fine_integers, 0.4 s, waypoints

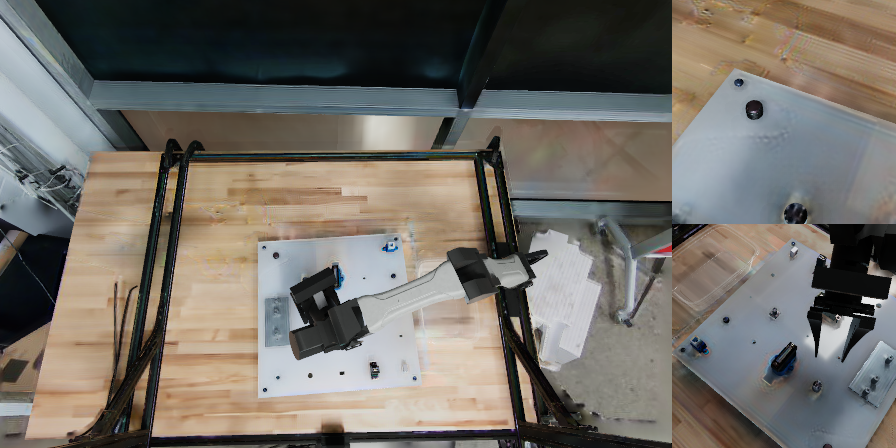R 512 60 86, 42 -72 -56, -87 -49 -2, 42. Camera 471 268 1065, -2 -37 -93, -100 1 2
51151,6010,8607,20881,-12351,11329,4190

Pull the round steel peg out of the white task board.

52627,1844,4141,17855,-12033,12490,4126
